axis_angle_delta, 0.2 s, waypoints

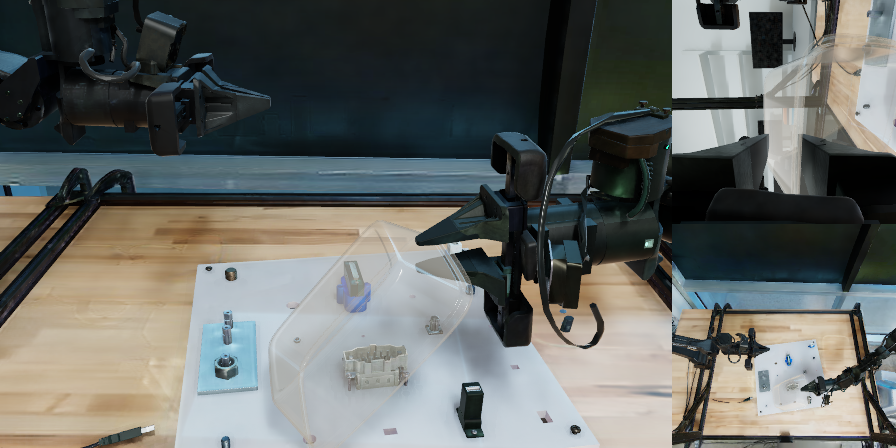R 383 155 197, 99 13 -7, -7 0 -100, 22. Camera 464 643 464, 0 -90 -44, -100 0 0

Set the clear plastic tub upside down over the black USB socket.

position: -1.9 -0.3 -2.0; rotation: -0.14 0.99 -0.01 9.7; gripper: 5.5
